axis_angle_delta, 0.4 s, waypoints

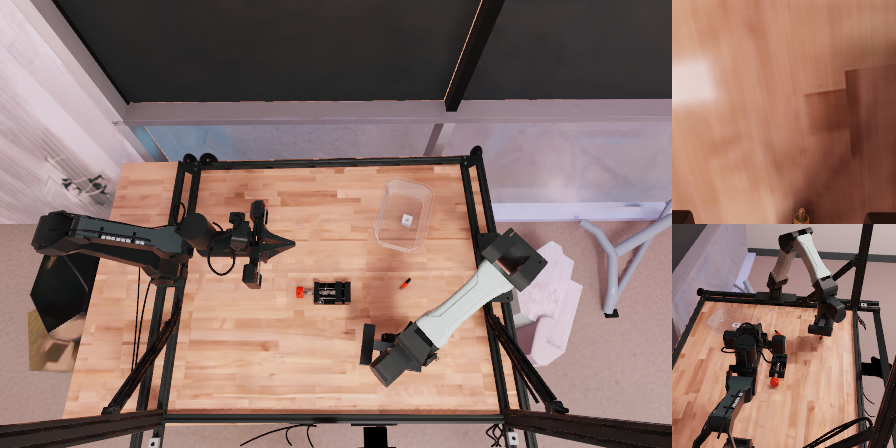R 250 241 30, 3 2 -100, -16 -99 -3, 24. Camera 452 314 1067, -1 -39 -92, -100 1 0

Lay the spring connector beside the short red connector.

position: -0.3 -0.7 -1.5; rotation: -0.71 0.58 0.40 2.4; gripper: 2.5
